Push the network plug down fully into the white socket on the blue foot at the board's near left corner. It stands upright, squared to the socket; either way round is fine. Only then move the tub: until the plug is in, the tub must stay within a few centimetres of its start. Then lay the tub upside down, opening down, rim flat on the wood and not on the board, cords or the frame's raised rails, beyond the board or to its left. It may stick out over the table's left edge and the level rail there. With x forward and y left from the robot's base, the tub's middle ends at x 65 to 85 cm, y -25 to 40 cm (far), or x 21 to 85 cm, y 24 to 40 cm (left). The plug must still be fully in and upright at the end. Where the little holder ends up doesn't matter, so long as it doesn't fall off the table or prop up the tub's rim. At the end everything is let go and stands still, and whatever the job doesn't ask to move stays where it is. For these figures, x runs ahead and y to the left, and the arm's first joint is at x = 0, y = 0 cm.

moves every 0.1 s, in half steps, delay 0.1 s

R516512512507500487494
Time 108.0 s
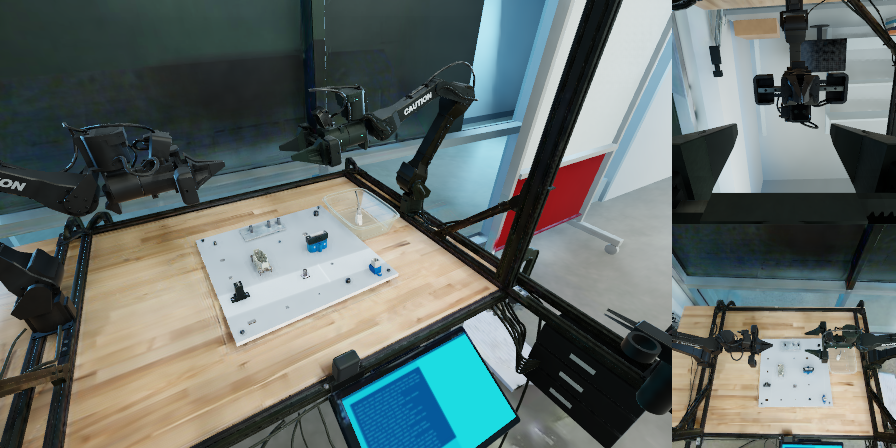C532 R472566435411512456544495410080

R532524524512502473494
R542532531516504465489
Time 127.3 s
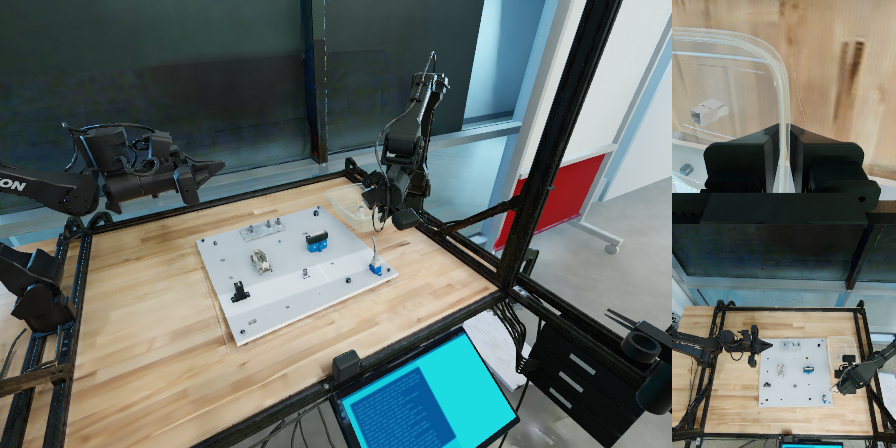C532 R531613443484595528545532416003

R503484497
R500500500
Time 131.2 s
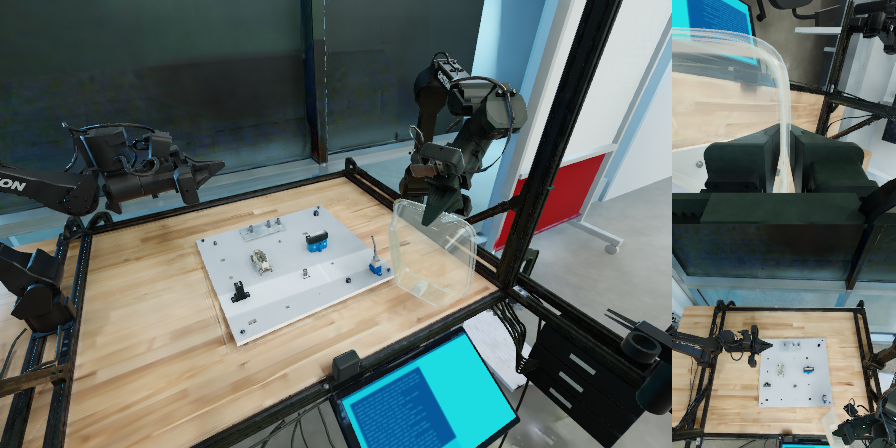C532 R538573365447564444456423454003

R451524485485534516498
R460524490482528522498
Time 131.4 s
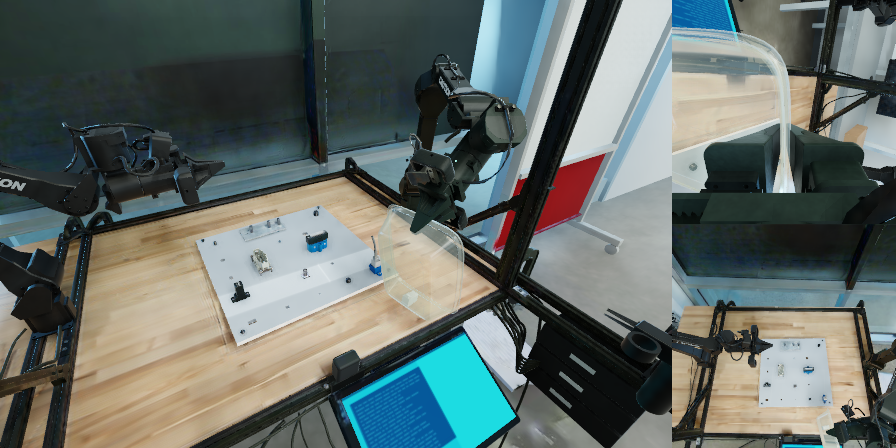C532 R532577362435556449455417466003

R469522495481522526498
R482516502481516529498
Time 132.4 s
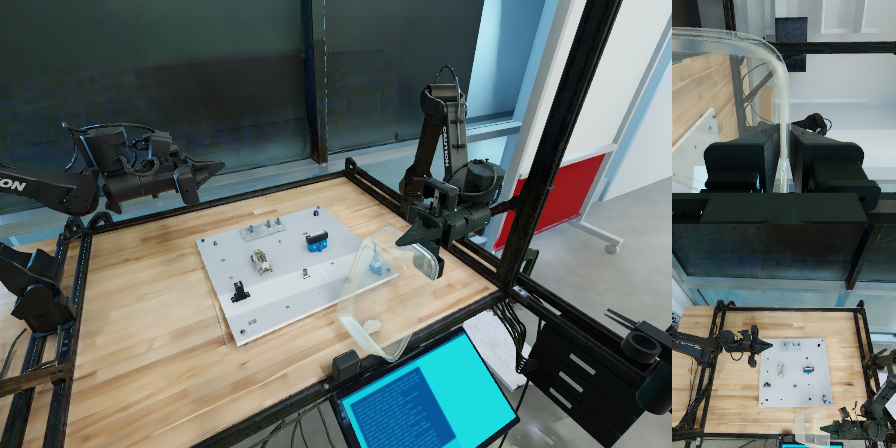C532 R528583362414503449497400500003

R507508507492502512498
R506508505495500512498
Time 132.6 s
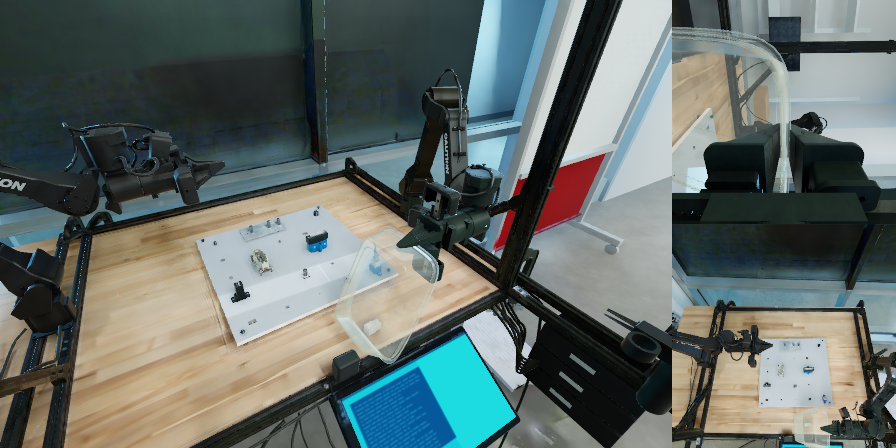C532 R528584363414498450501400502003

R506508505493500510498
R509508505493500510498
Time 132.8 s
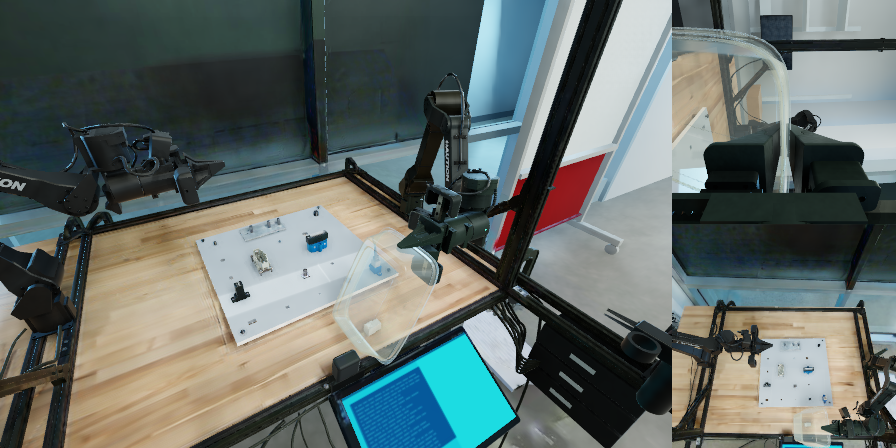C532 R529585364414494450505400504003

R506506503496500507498
R501502501500502503514
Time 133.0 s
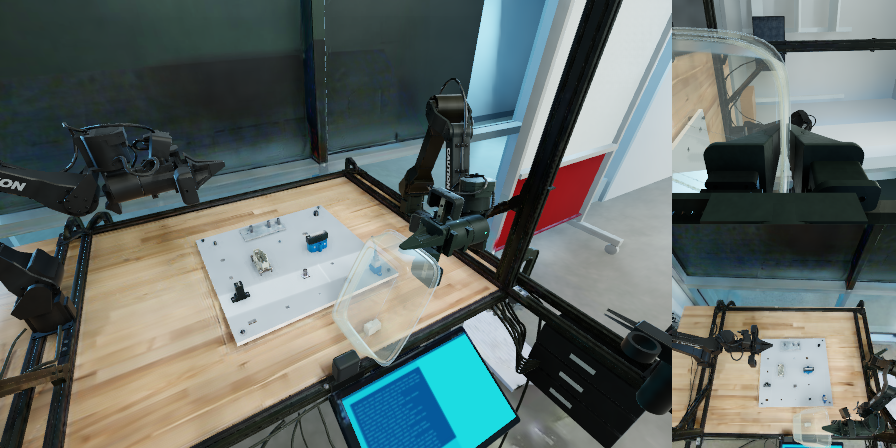C532 R529586364414490450508401506003

R501498501500500500507
R500498500500500500505
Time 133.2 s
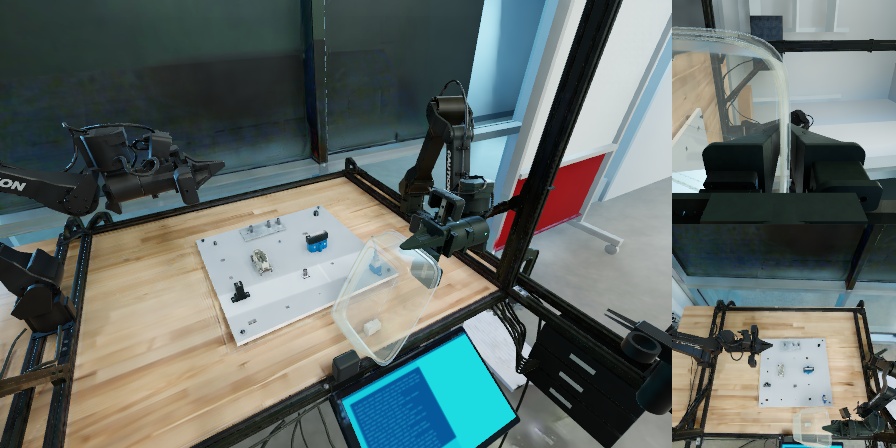C532 R530586364414490450509401505008

hold
hold
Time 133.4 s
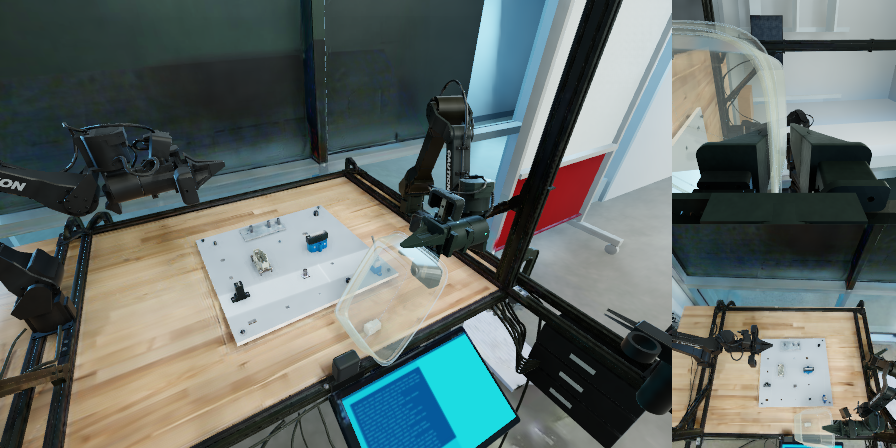C532 R530586364414490450509401505010

hold
R514502500499486499506
R528502499500472500506
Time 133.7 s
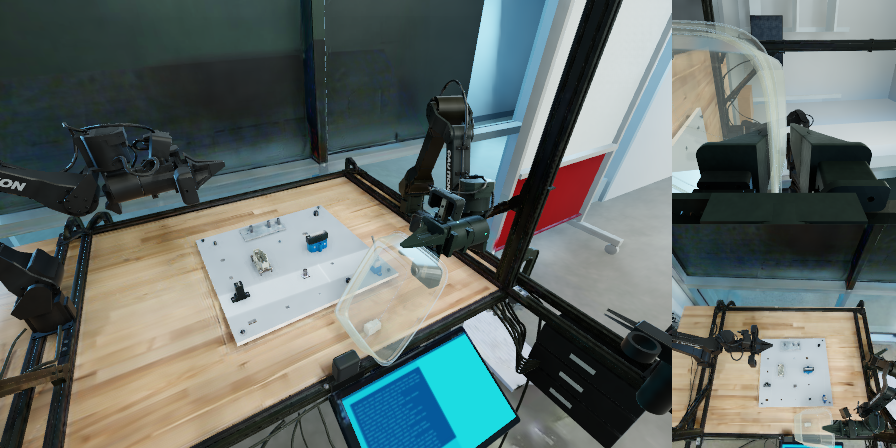C532 R530586364415490449509401506011

R540510501503462497512
R543512504504460496509
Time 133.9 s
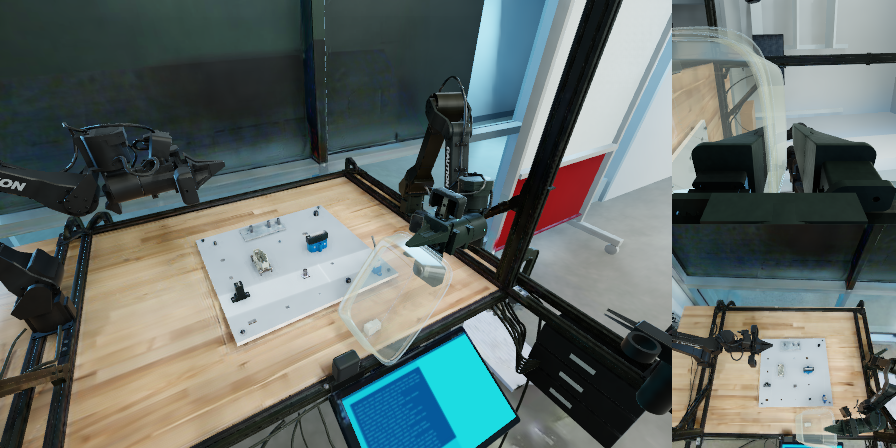C532 R534587364423491437507400506018

R546518510507460496516
R550522511507460496512
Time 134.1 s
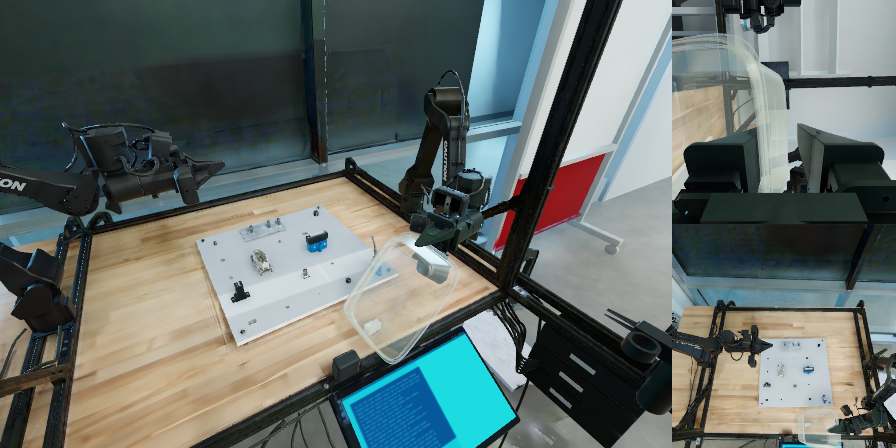C532 R537588365430493429504400505024

R553526511508460494519
R553532511511460494514
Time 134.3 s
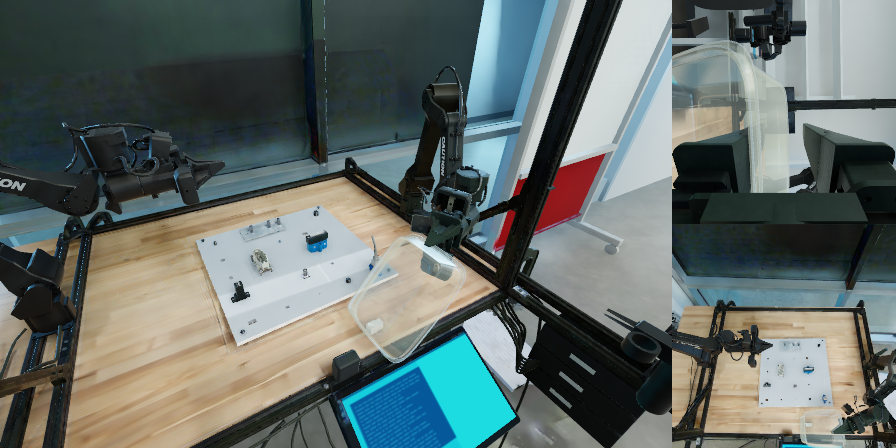C532 R542590366440497420502400503035

R551540512515462492520
R553546511518464492514
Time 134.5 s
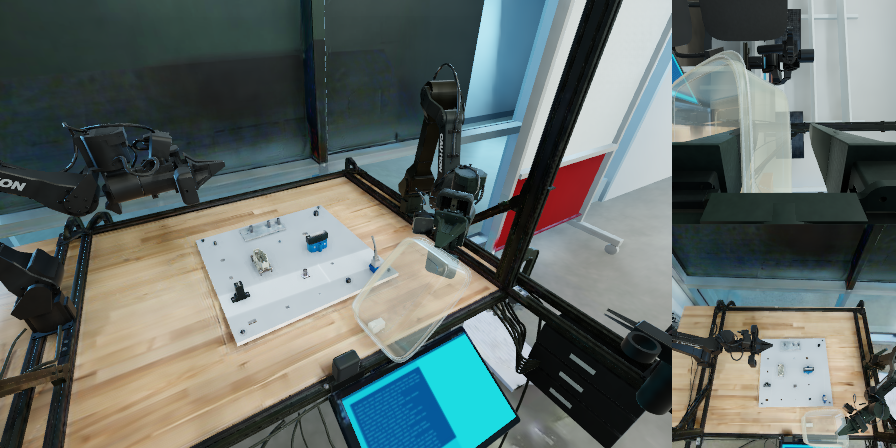C532 R548593367451502413498400499047

R551552510522466491521
R547554508525466493514
